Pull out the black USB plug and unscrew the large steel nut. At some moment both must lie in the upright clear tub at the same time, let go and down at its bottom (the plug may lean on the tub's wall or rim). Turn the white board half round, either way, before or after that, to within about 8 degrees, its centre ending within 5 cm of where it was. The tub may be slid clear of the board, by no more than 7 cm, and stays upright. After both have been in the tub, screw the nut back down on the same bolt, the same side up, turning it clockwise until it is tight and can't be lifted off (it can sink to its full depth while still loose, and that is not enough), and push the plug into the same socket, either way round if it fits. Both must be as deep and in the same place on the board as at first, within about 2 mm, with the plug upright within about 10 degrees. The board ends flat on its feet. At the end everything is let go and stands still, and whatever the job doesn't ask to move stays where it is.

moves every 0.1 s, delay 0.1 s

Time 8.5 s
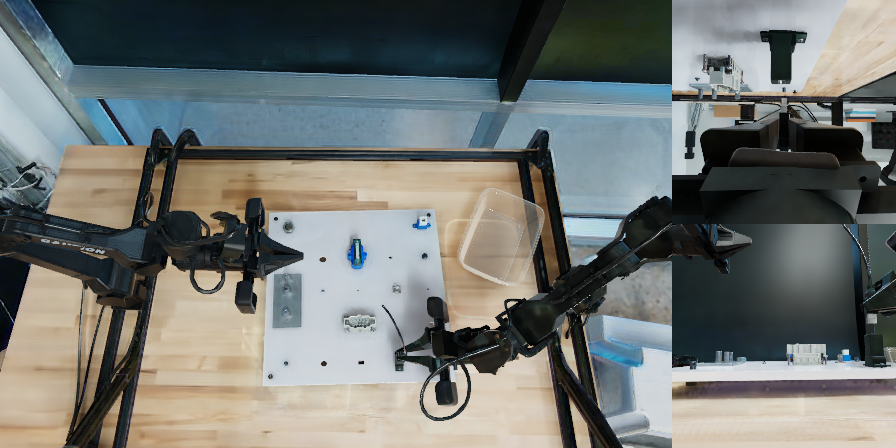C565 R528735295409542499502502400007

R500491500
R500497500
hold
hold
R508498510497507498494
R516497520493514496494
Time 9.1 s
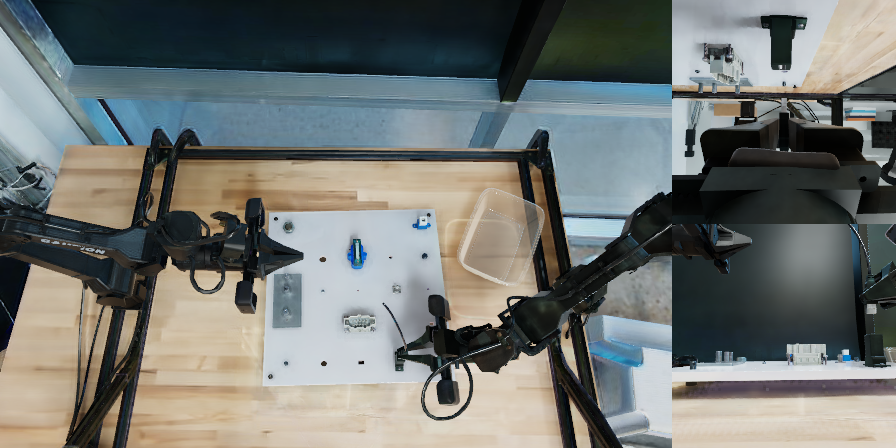C565 R528732295409542500501502400007

R521499527491518495494
R522499526491518494494
R522499525491517494494
R521498526491518494494
R521499525491518495494
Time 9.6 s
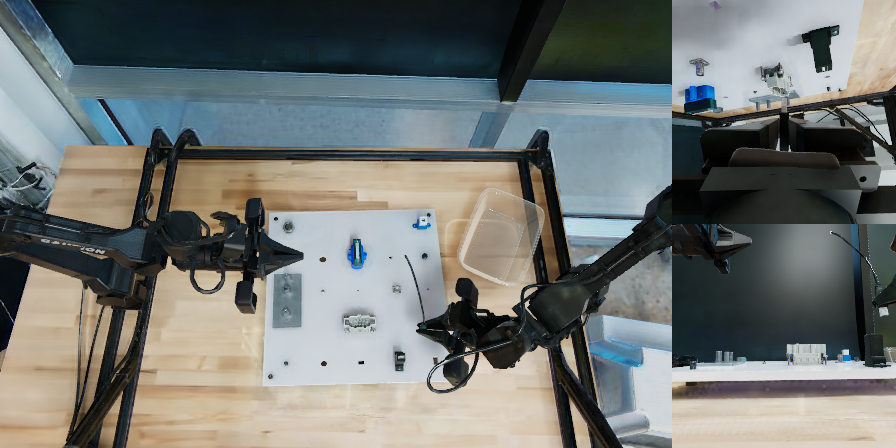C565 R539731308417552519471489405007

R522499525491517495494
R522501526491517495494
R522501526491517494494
R522502525491518494494
R521502525491518495494
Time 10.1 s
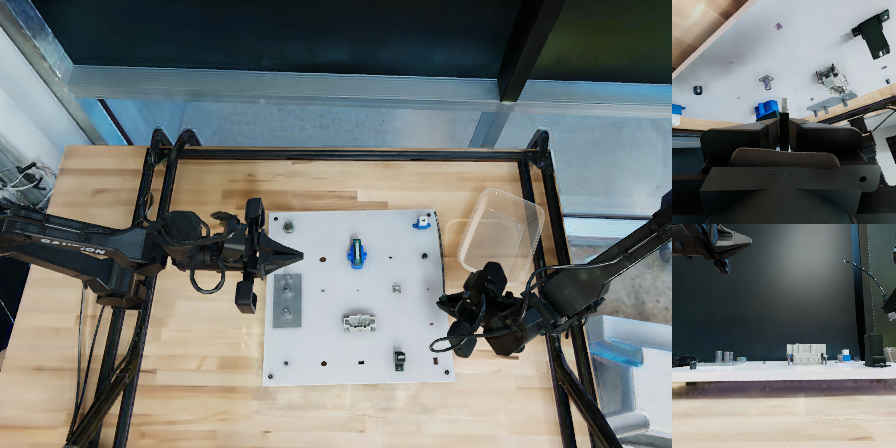C565 R550731321431564534442480421007

R521503525491518495494
R522503525491517495494
R522503524491517495494
R522504524491518495494
R521504524491518494494
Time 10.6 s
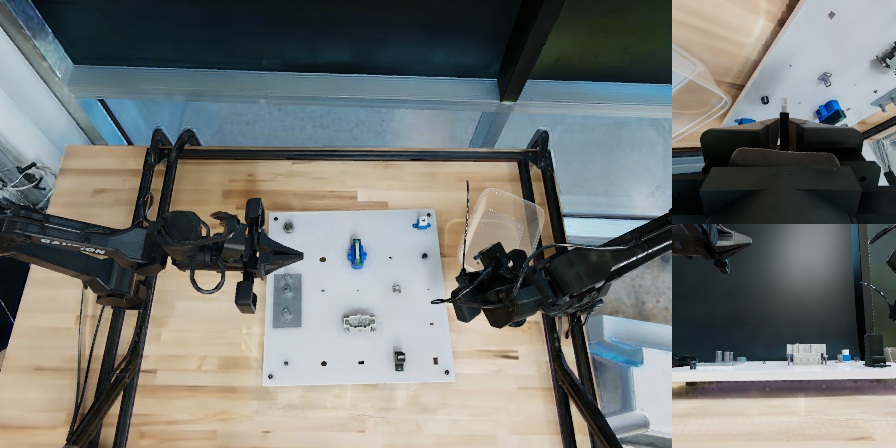C565 R561733333449575543419476447007

R522504524491518494494
R522504524491517495494
R522505524491517495494
R522505524491517494494
R521503524491517494494
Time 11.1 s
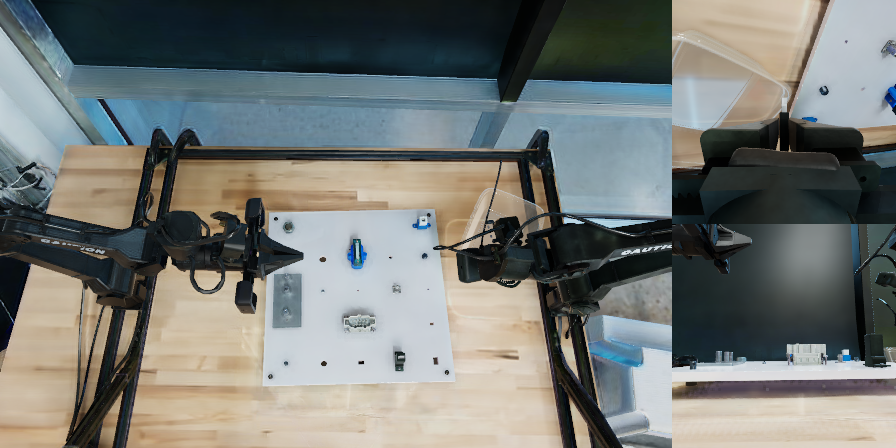C565 R572735345471586543405478479007

R522504523491517494494
R522504523492517495494
R521505523492517495494
R521506522491517494494
R519507521492516495494
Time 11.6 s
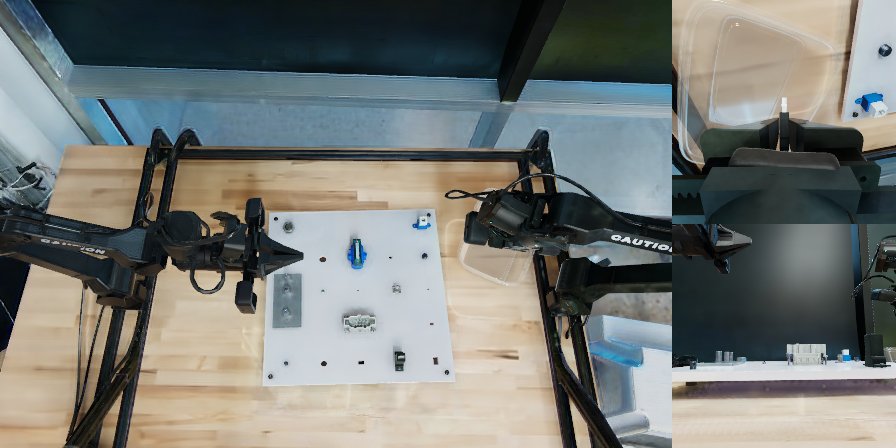C565 R583737356491593535402487511007

R517507518493514496494
R514507515494511497494
R508504509497506498494
R506504507497504498494
R506504507497505498494
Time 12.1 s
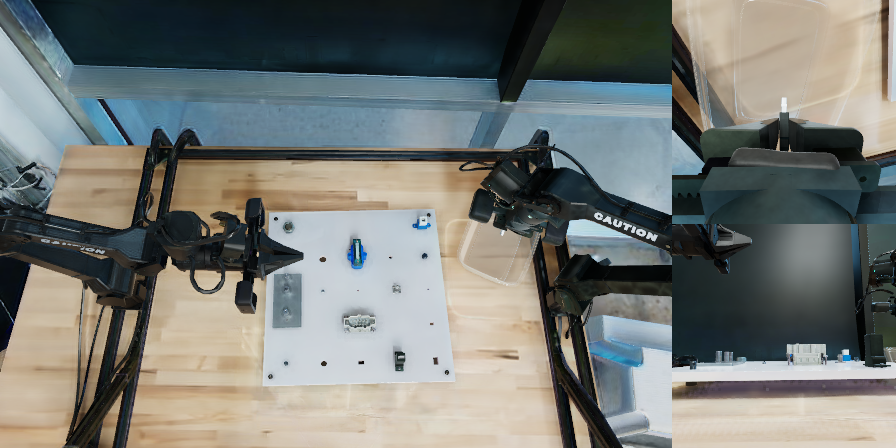C565 R590740363503596526405495531007

R507504507497506499494
R505504506498504499494
R504503505499504499494
R503503504499503499494
R504503504498503499494
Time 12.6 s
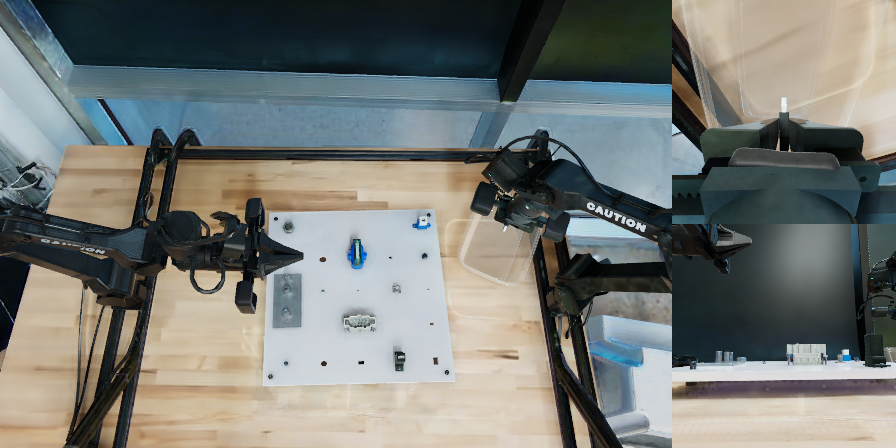C565 R593742366507597522407498538007

R505503504498503499494
R503502504499503499494
R501501502
hold
hold
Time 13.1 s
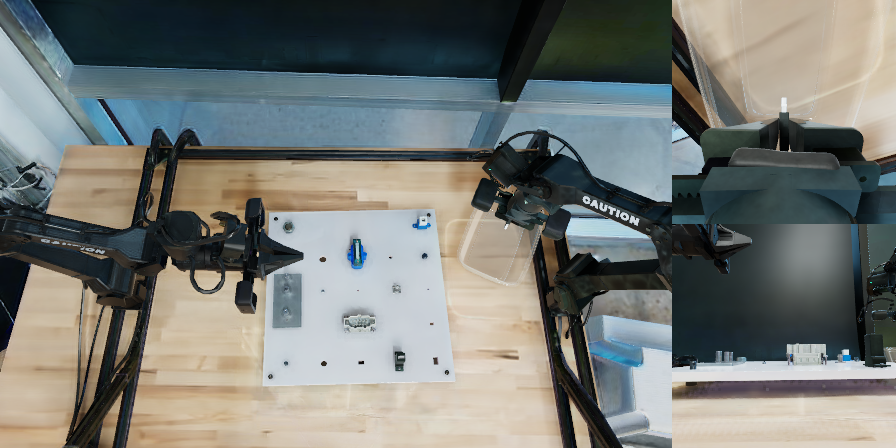C565 R594743368509598520409500542007

hold
R500513501
R500524501
R501524501
R500519501
R500516501
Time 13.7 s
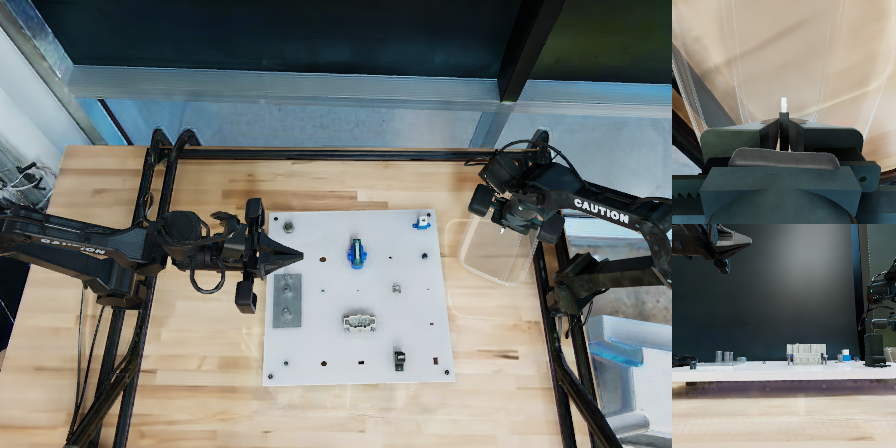C565 R594750368509598520409500542007

R500514501
R500511501
R501509500
R500506500
R500506500
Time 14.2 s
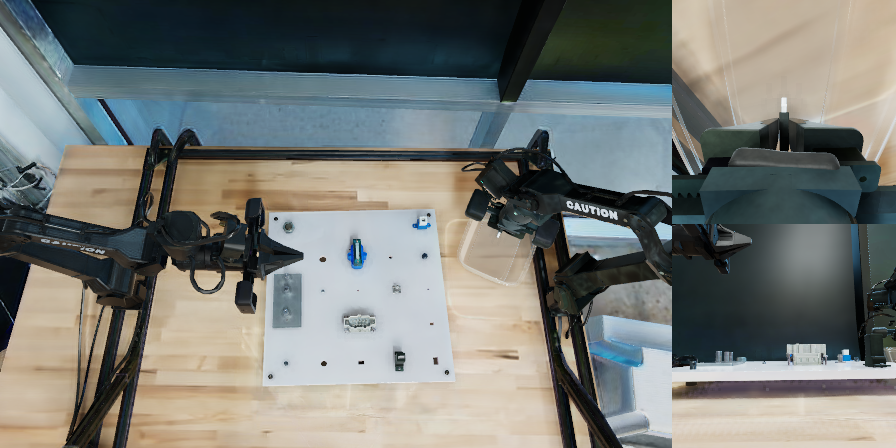C565 R594756368509598520409500542007

R500506500
R501507499
R500506500
R500504500
hold
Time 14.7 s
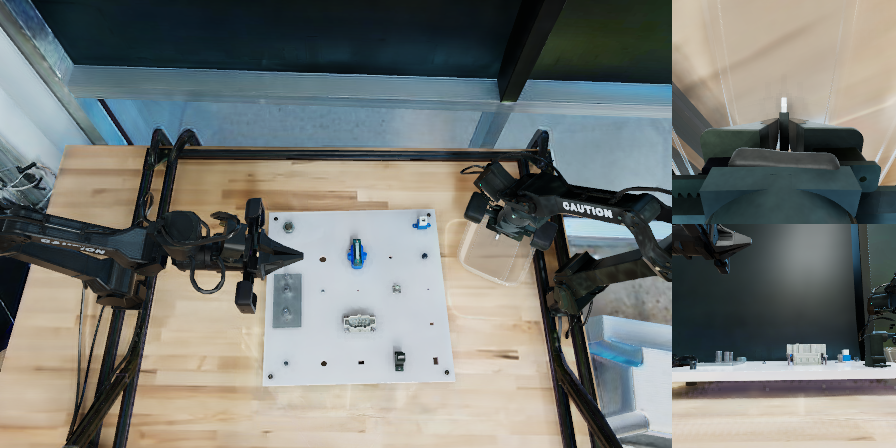C565 R594759368509598520409500542007

hold
R501501499499499500522
R501501499499499500522
R501500500500500500517
R500499500
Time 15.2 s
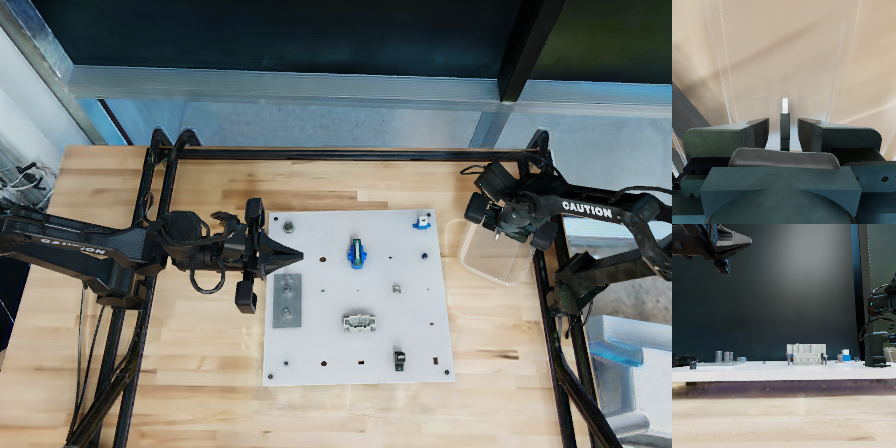C565 R594759368509598519409500541026

R500500500
hold
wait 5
R498477495
R496454491
R490452485499501500500
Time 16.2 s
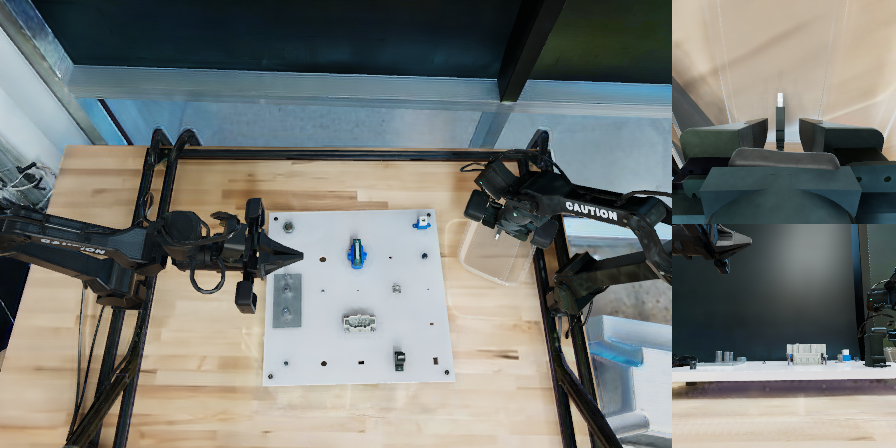C565 R593753368509598520409499541027

R484460482498503501500
R475477480498505502507
R471489479498507502507
R470496479497507502505
R470497480497508503507
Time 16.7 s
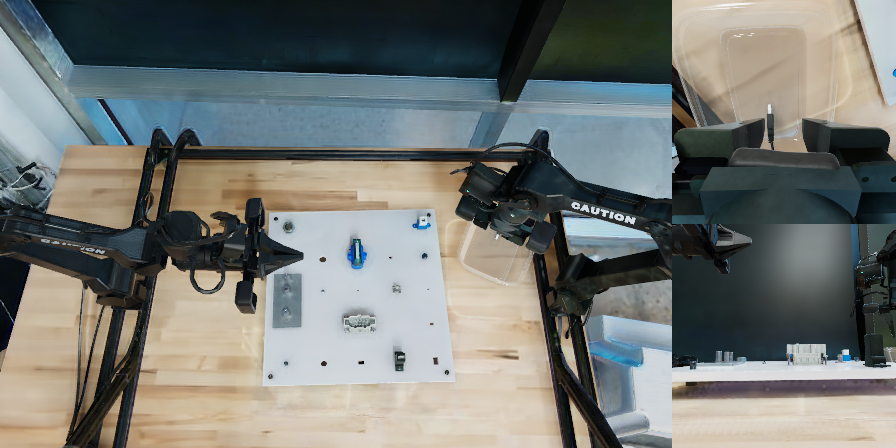C565 R582739358509598517412500548033

R470499480497508503506
R469499479497507502500
R480499486498504501500
R480499486498504501506
R475500483498506501506
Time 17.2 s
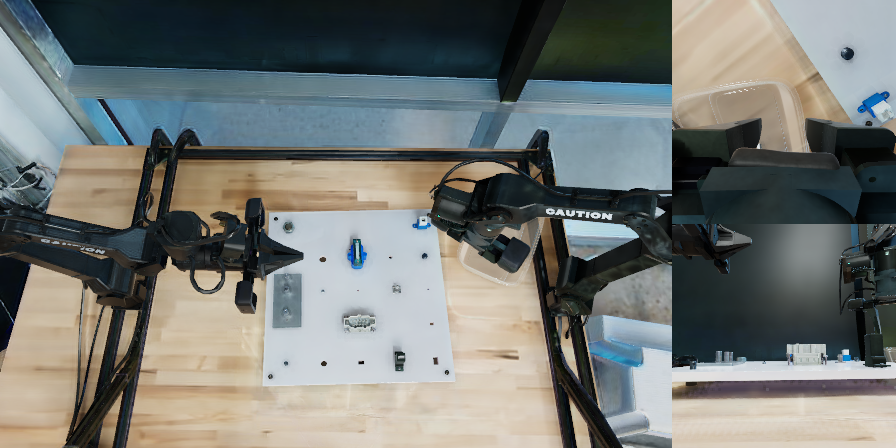C565 R569739349507599512418499558040

R469499479497508502500
R481499486498505502500
R481499487498504502506
R475500483498506501506
R468499479497508502500
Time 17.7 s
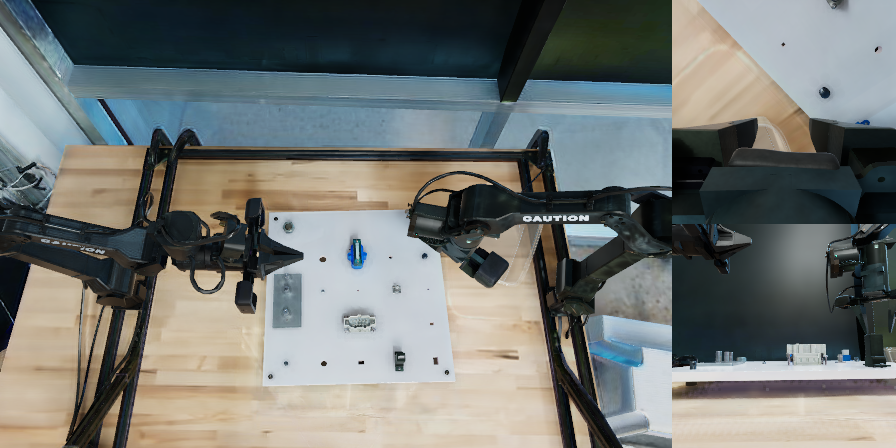C565 R557738342506600508424499565047

R480499487498505501500
R480499487498504502506
R475499483498505502506
R468499478497507502500
R480500487498505501500
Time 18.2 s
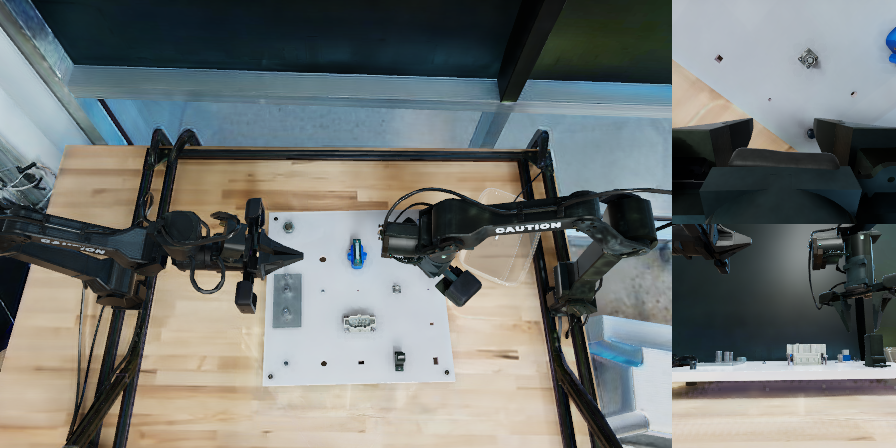C565 R544738333503600504432499573054

R481500487498505501506
R475500483497506502506
R469499478497508502500
R469502479498506501500
R469504480499503501500
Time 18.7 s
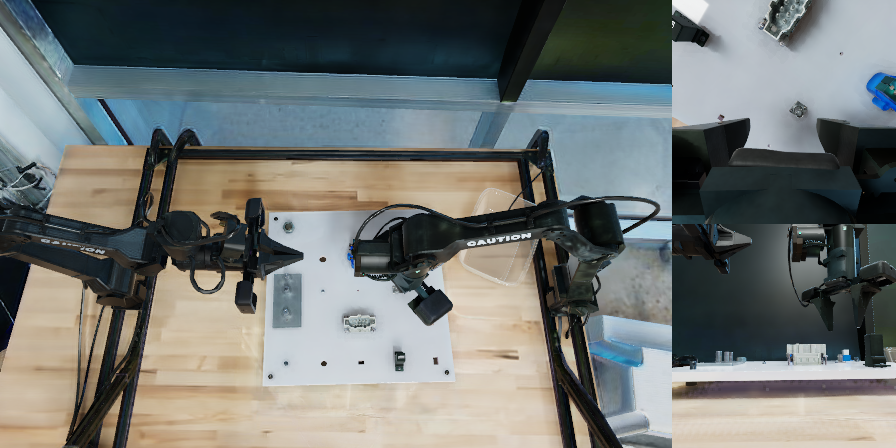C565 R531738324501600500440501580059

R471504481499502501500
R480503487
R484504489
R485504490
R486504490
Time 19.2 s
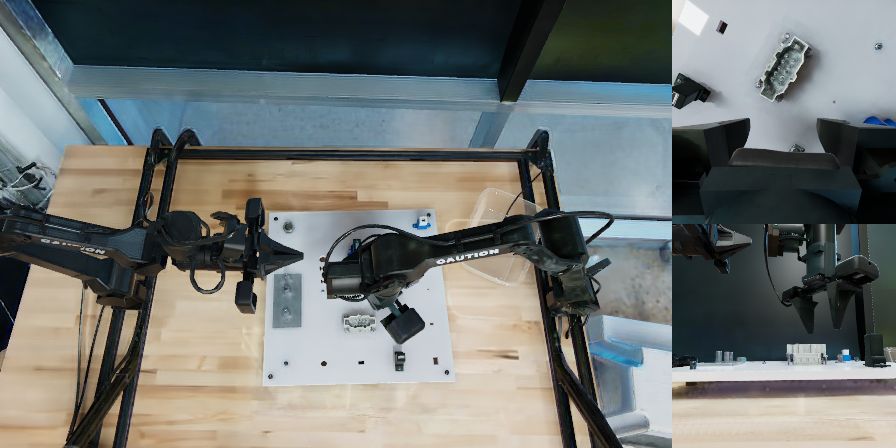C565 R519740317501600499442501582059

R489503492
R491503494
R493503495
R494502496
R495501496
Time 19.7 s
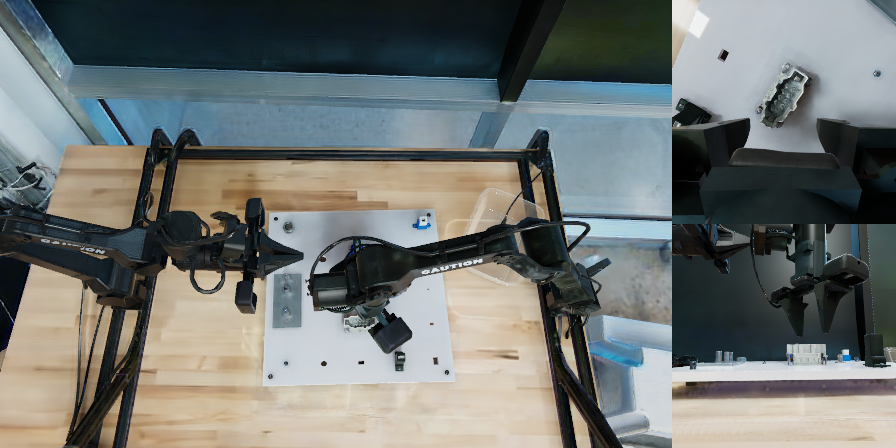C565 R514742314501600499442501582059

R495502496
R495502497
R496502497
R497501498
hold
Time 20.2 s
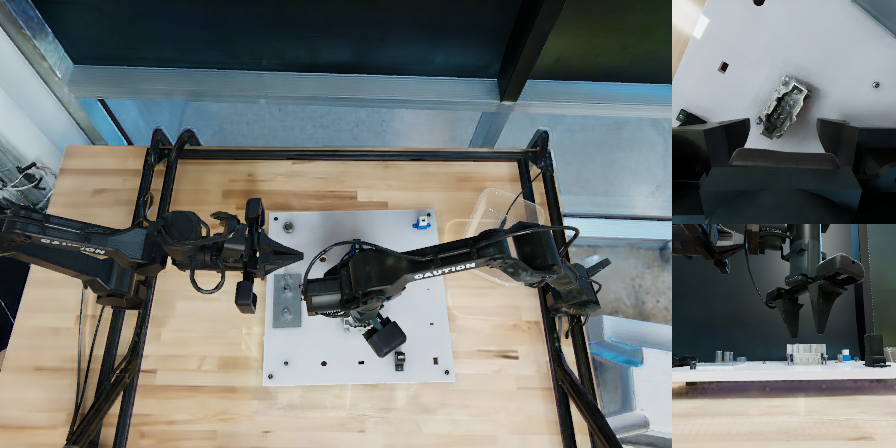C565 R512743312501600499442501582059

hold
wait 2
R500508500
R500515500
R500518500
R500511500
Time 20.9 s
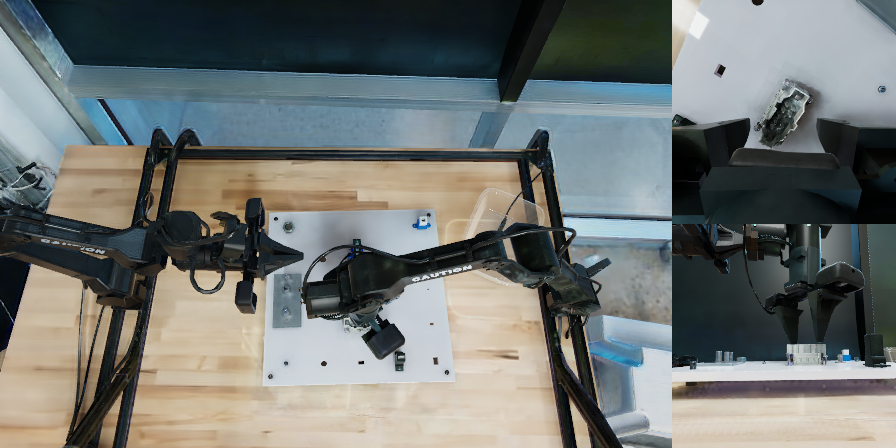C565 R512746312501600499442501582059

R500508500
R500508500
R500509500
R500508500
R500507500
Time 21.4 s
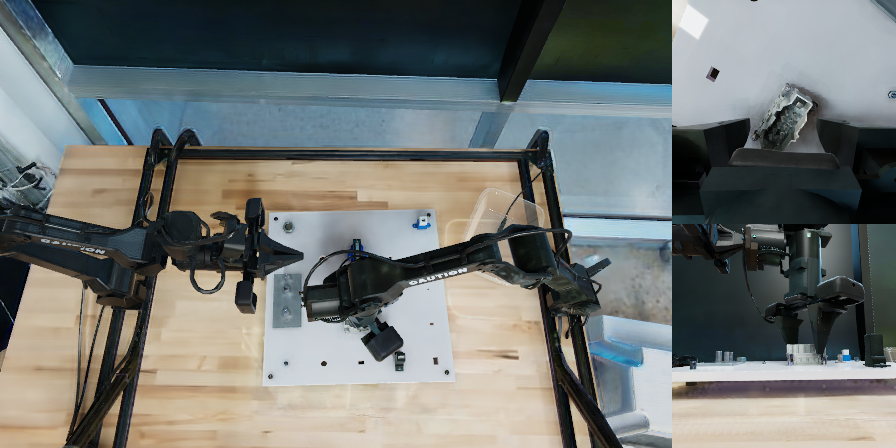C565 R512751312501600499442501582059

R500507500
R500507500
R501505500
R500502500499500500460
R500501500499500500460
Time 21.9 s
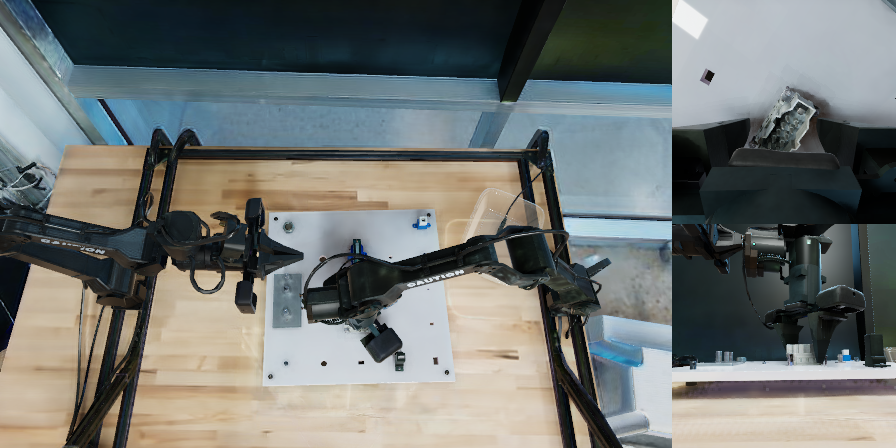C565 R512754312501600499442501582054

R500500500500499500460
R500500500500499500460
R500500500500499500460
R500500501500499500460
hold
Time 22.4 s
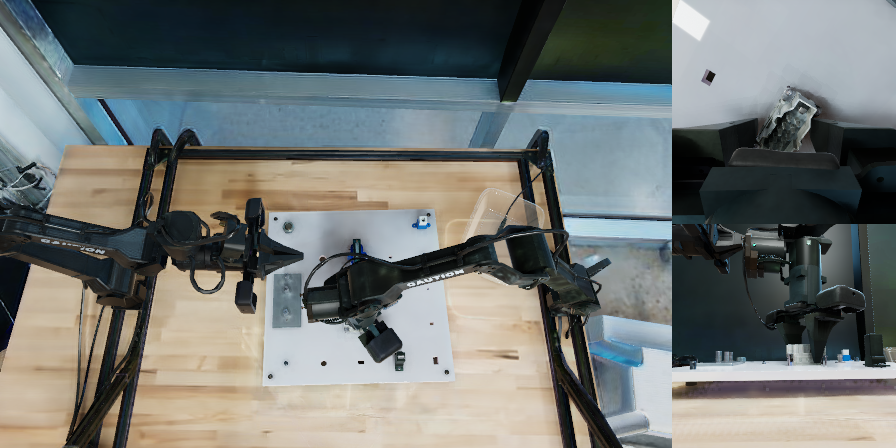C565 R512754312501600498443502582045

hold
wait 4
R502498499500492500490
R503496498501484500490
R504497498501480500490
R503497497500480500490
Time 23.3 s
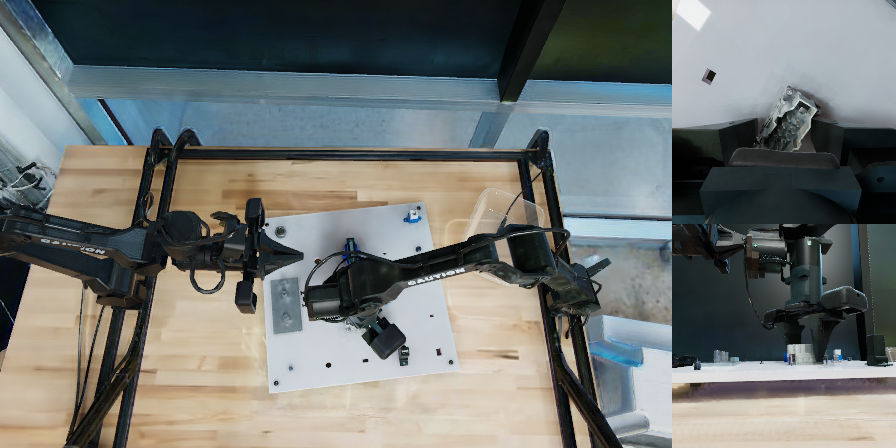C565 R513753312502600499433502574045

R503497499500481500490
R502497500500480501490
R503498500500480501490
R503497501500481501490
R503497502501481501490
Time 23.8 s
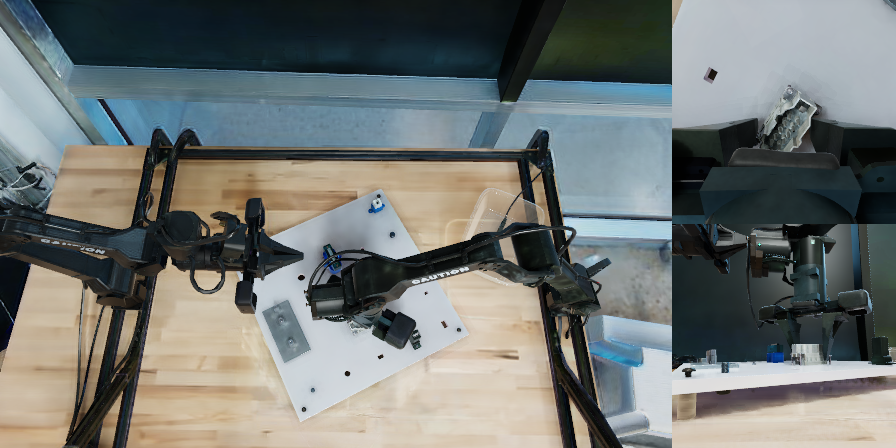C565 R515753313502600499412502547045

R503498502501481500490
R503498503501481500490
R501497504500481501490
R502498504500482500490
R502498504500484500490
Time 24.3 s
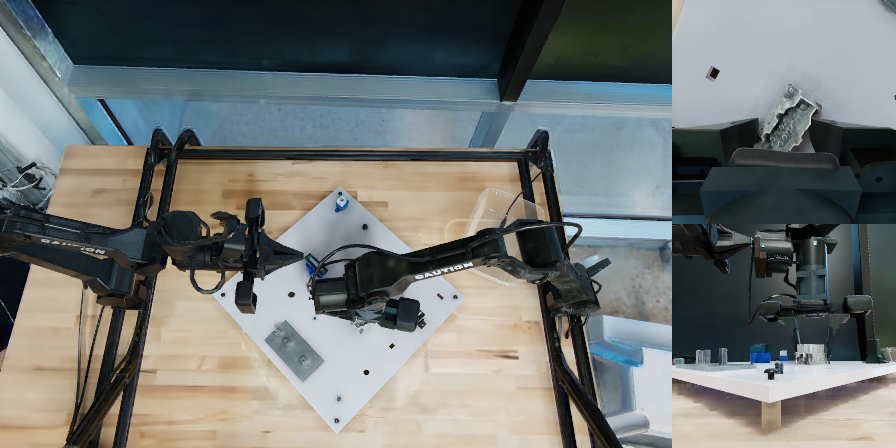C565 R516752315501600500401501517044

R502498502500488500490
R502499503500488500490
R502498504500487500490
R502498504500487501490
R500498501500493501514
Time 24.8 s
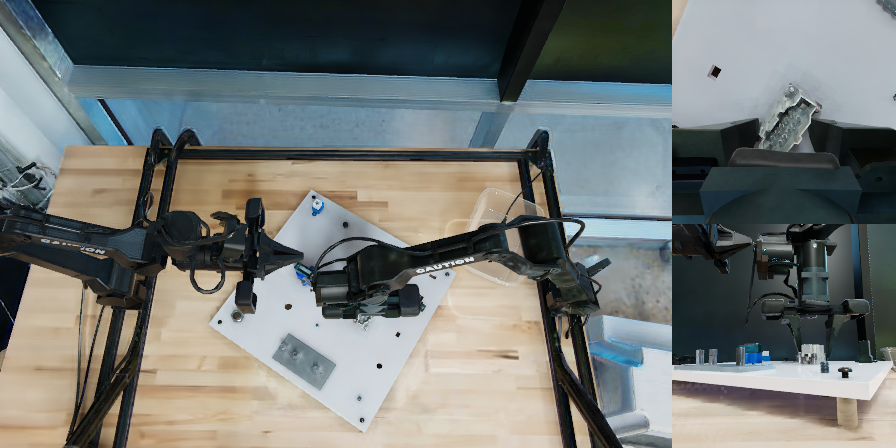C565 R518751318501600500400501494044

R499498499500498500513
R499498498500500500512
hold
R501502499
hold
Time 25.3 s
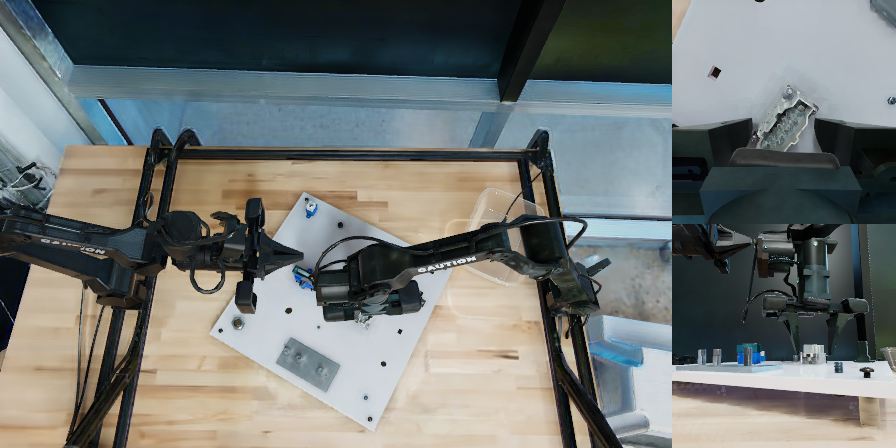C565 R517751317500600500401500488055

hold
hold
hold
hold
hold
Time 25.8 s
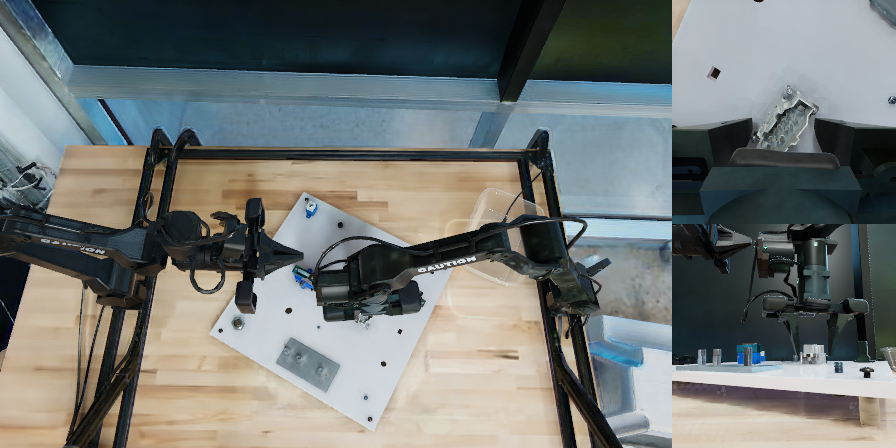C565 R517751317500600500401500488055

R500505503507502501500
R498510505514504502500
R499508503511503502500
R499503501503501501500
R500500500499500500460
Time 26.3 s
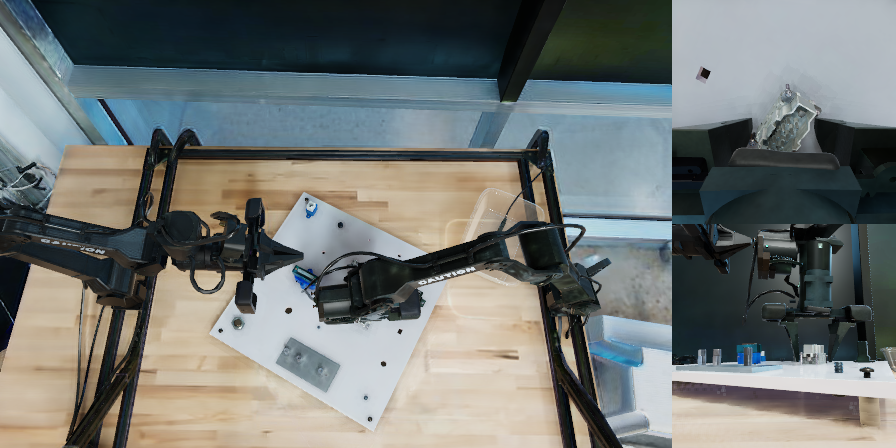C565 R517754319499599513400500492055

R500500500500500500460
R499499500500500500460
R500500499500499500460
R499500500500500500460
R501498505501492500490
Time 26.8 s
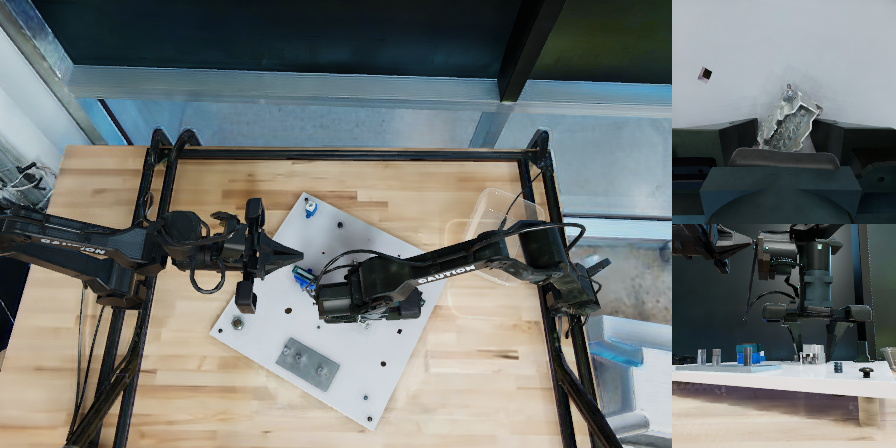C565 R517754319499599512400500493046

R502496509501483500490
R503497513501479500490
R503497512501478500490
R501497512501479501490
R500497512501479501490
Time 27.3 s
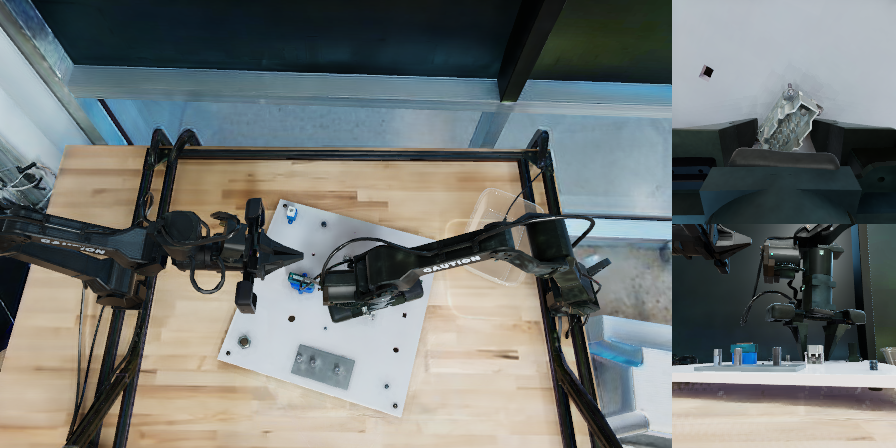C565 R519753324497599511406501467046

R499497511500480501490
R499497512500480500490
R498496511501480500490
R496496512501480501490
R496497511501480501490
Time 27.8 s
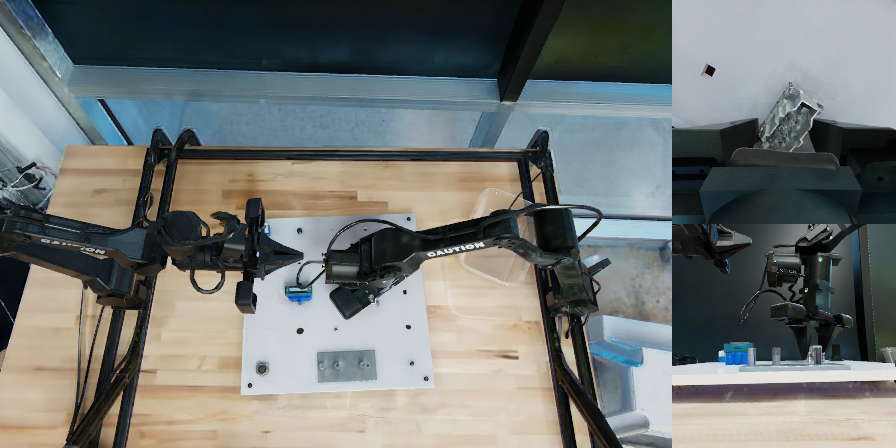C565 R519753331493599509422500438045

R495496512501480501490
R494496512501479500490
R493496511501479500490
R492496510500480501490
R492497509500480501490
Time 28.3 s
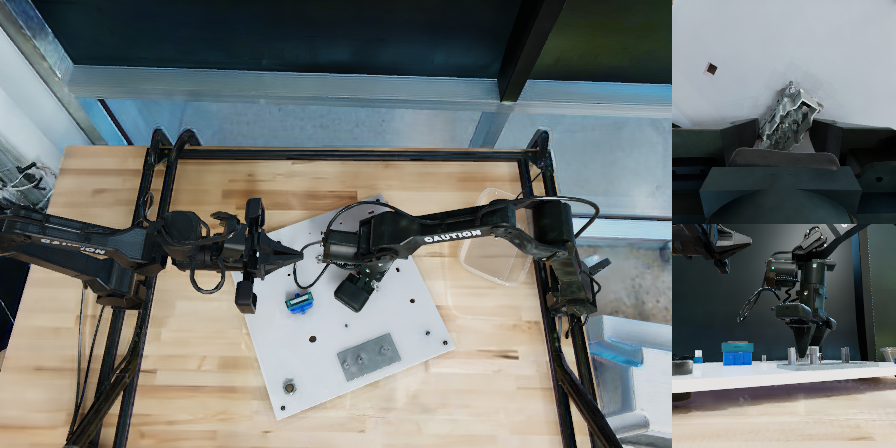C565 R517752338490599507447500415044

R491496509501480501490
R490496509501480501490
R491496508501480500490
R491496508501480501490
R490496506500480501490
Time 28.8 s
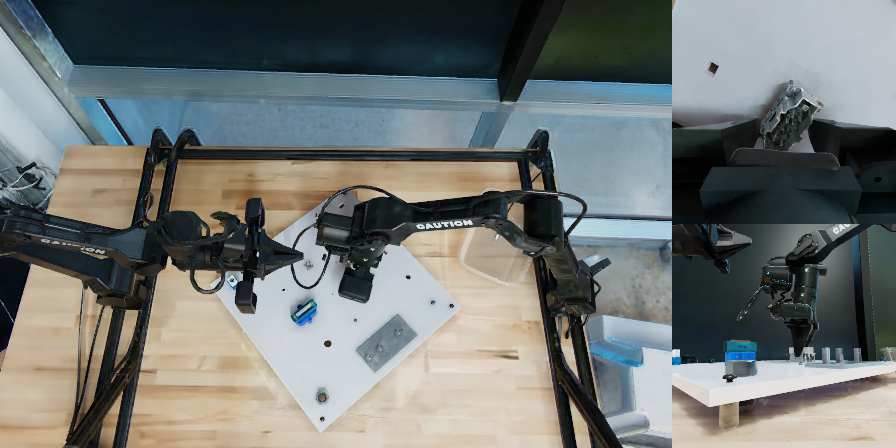C565 R513751343488599503477500403043

R490497506500480500490
R489496506501480501490
R490496505501480501490
R490497503500480501490
R490497502500480500490
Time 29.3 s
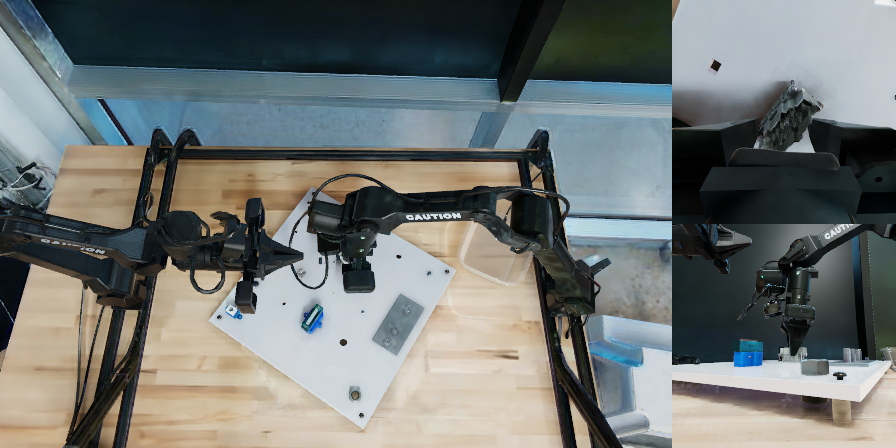C565 R509751347488599499509501400044

R490496501500480501490
R490496500500480501490
R494497499500487501490
R494497498500488501490
R493496498500487500490
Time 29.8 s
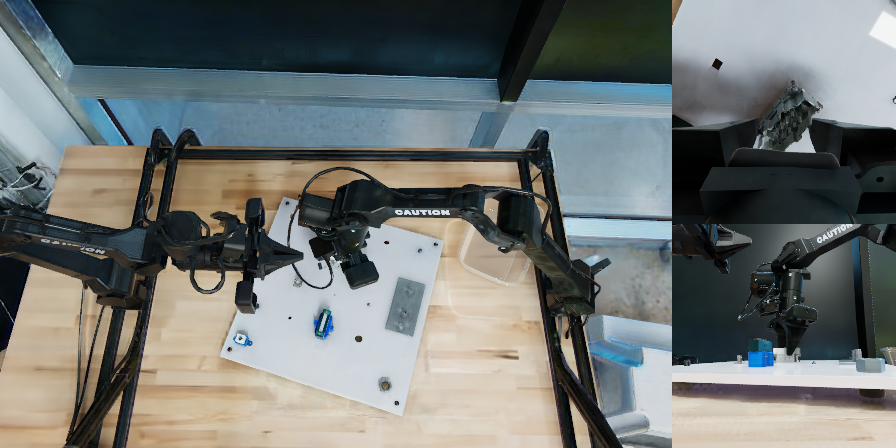C565 R505751348488599496537500407045

R493496499500487501490
R494496497500486501490
R493496497500486501490
R493496497500487501490
R496496498500493501514
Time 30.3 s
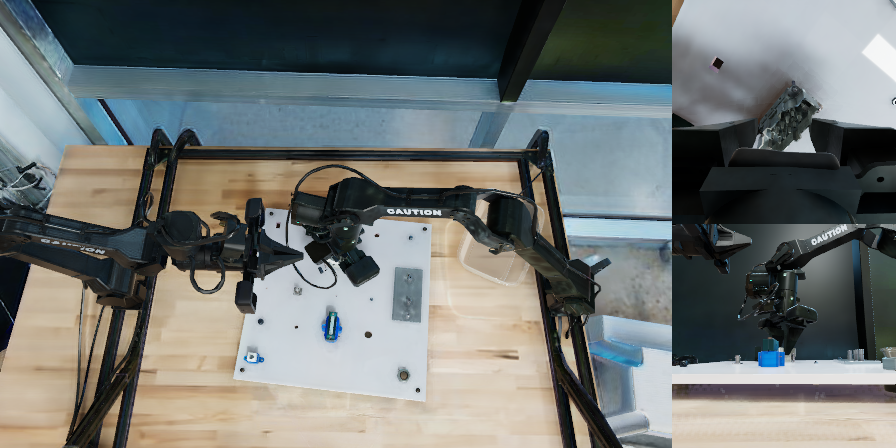C565 R502751348490599493556500417045

R498497498500497501512
R498496498500499501510
R500499500
hold
hold
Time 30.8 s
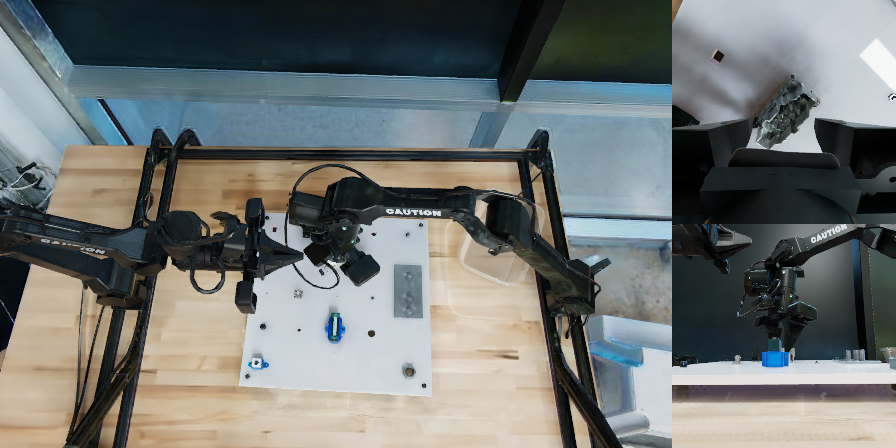C565 R501749347489599492561500420055

hold
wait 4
R504486497499502500500
R509470496499504500500
R509475494499511501500
R509489492498517501500
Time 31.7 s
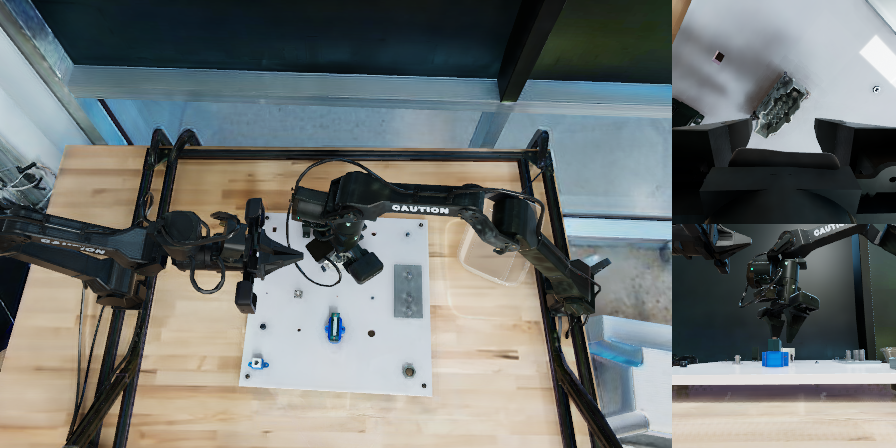C565 R503742346488599492557500418055

R509499491498520501500
R510499490498520501500
R511499490498520501496
R511500489497519501500
R512500489497519501500
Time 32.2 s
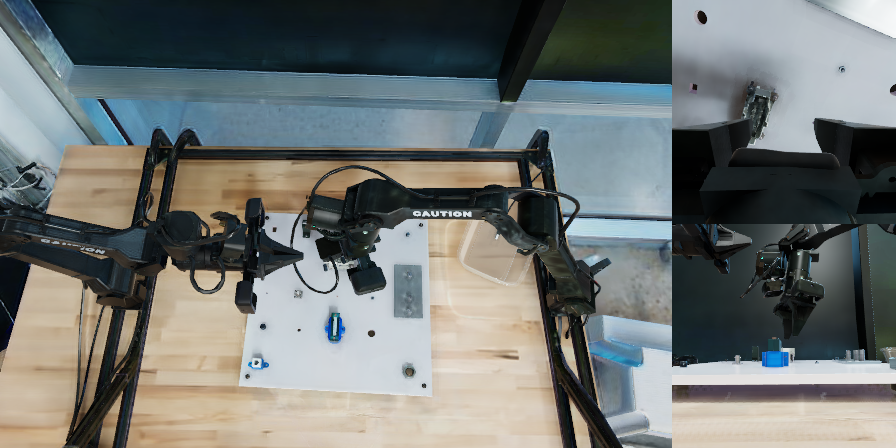C565 R509741341485599493526498404054

R511499489498520500500
R511499488498520500500
R511499488498520501500
R511501488497519501495
R511500489498519501495
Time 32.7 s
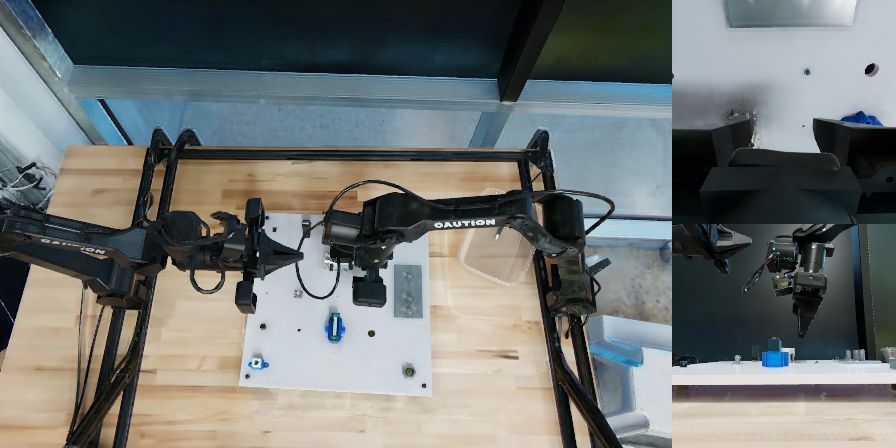C565 R515740335482598496492494400052

R511500489498520500495
R510499488498520501500
R509500487498520501500
R509501487497519501500
R509500487497519500500
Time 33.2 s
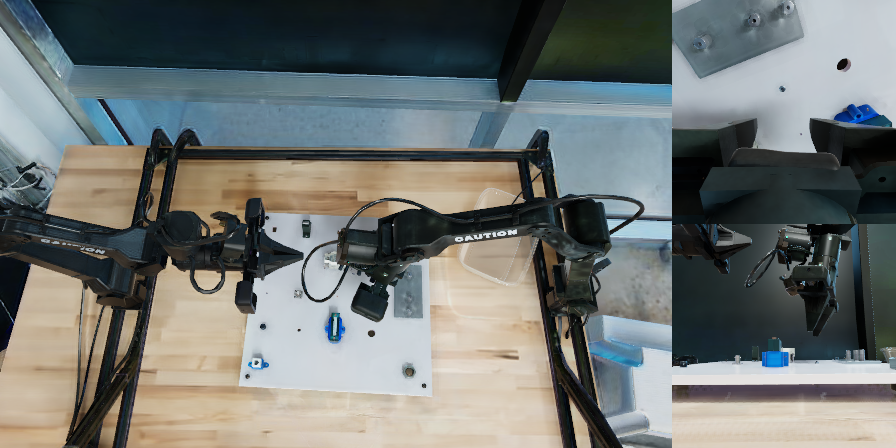C565 R520740328480598499460491409047

R509500487498520500500
R509500486498520499500
R509500485497520498500
R508500485497519498500
R509501485498519497500
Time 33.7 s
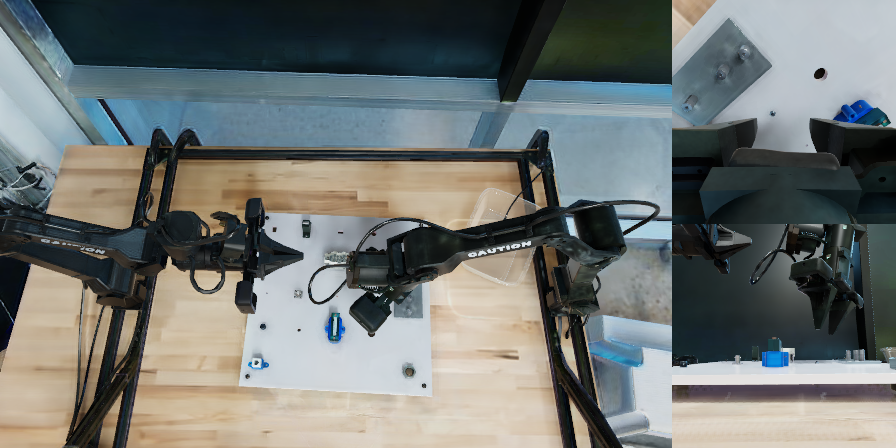C565 R524740321482598502431489428047

R508500485498520498500
R507501485498520498500
R507501484497520498500
R507501483497519498500
R506501483497519498500
